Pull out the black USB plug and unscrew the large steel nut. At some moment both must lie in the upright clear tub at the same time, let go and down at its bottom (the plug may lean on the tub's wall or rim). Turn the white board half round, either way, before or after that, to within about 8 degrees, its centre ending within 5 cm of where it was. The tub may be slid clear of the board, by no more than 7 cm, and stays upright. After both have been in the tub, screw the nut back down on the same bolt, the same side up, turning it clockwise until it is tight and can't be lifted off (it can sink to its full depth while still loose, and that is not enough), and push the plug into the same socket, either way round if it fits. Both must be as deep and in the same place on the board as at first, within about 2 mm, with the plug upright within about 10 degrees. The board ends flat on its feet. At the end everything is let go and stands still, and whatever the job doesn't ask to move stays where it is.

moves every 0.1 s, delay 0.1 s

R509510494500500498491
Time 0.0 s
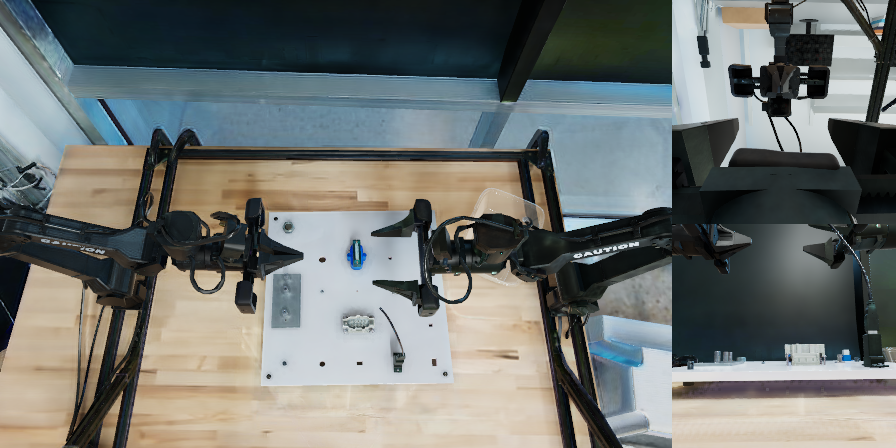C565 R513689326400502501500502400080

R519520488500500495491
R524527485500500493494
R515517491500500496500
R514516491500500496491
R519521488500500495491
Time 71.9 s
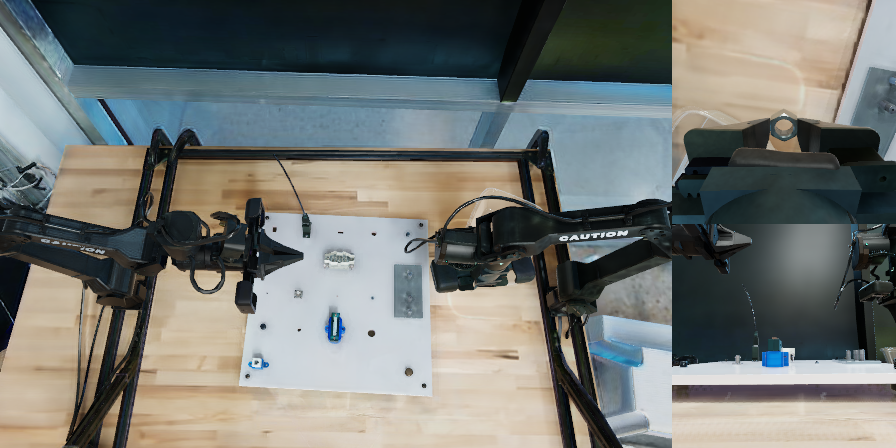C565 R568740327500600500401500483023

R483499480500489501490
R481500476500486501490
R484499479500488500490
R484499480500488500490
R481499475500486500490
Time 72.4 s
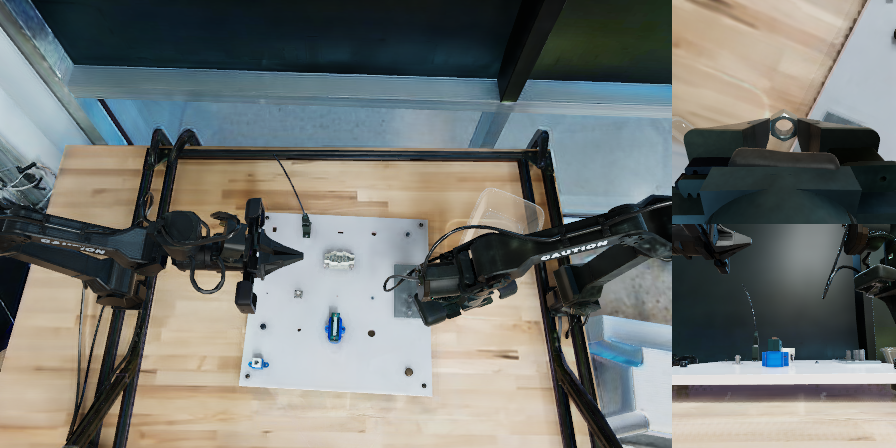C565 R560740317500600500407500463023

R485500480500488500490
R484500480500488501490
R480500475500486501490
R484499479500488500490
R484501480500488500490
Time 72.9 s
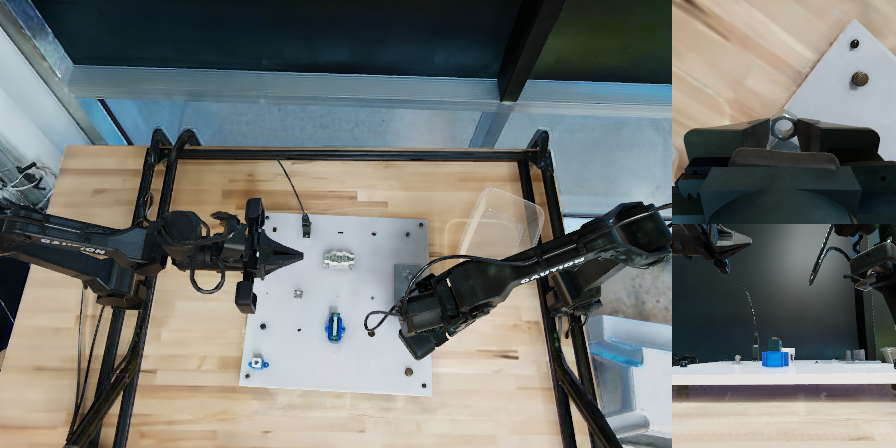C565 R551740306499600500418499442023

R481502476500485500490
R486502482500489500490
R487505485500495500490
R487508484
R487508483
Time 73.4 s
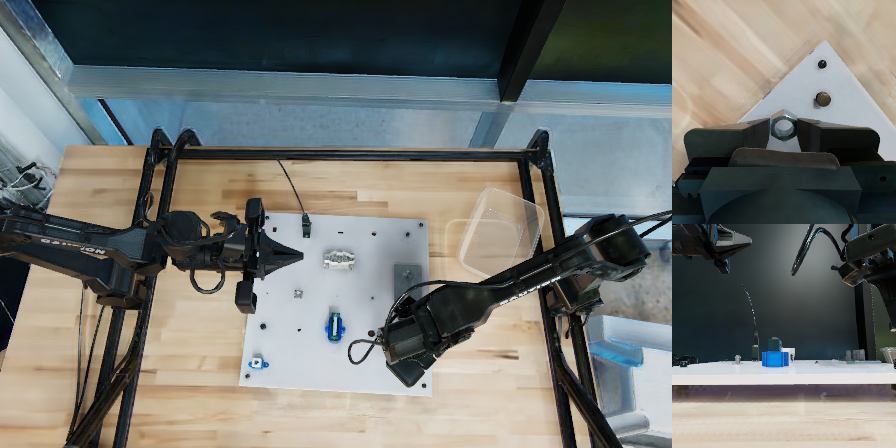C565 R544742297500600500429500430023

R492505490
R494504492
R494505493
R494506492
R495505494
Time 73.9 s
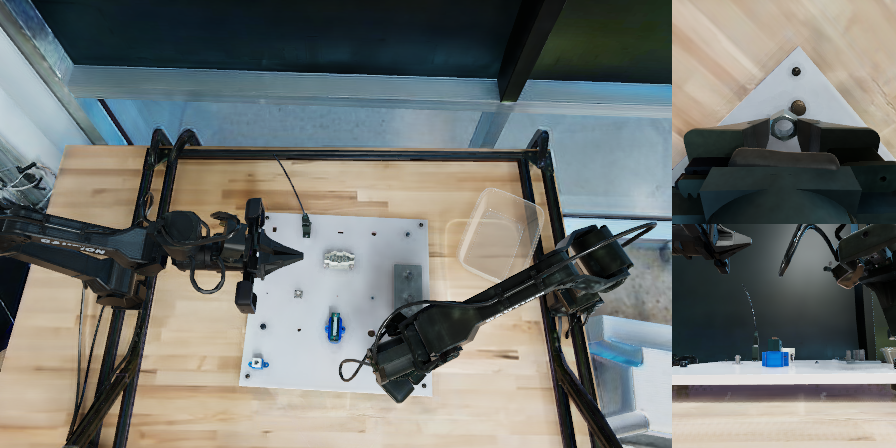C565 R540745292500600500429500430023

R496503495
R496503496
R496502495
R496503496
R497503496
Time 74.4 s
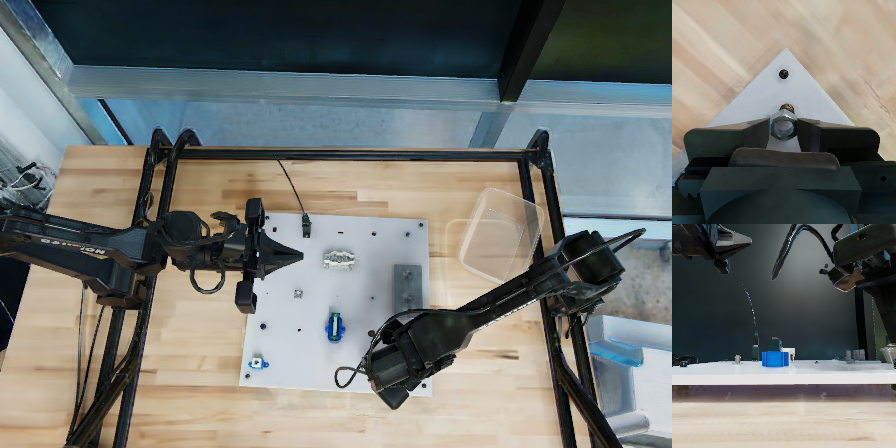C565 R538747289500600500429500430023

R498502498
hold
hold
hold
R499503500
R499506500
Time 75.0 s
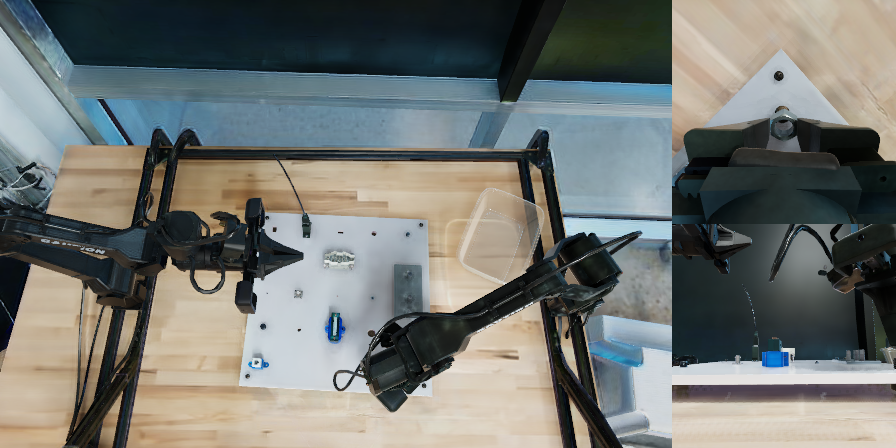C565 R538748289500600500429500430023

R501508501
R501509500
R501505500
R501505501
R500506501
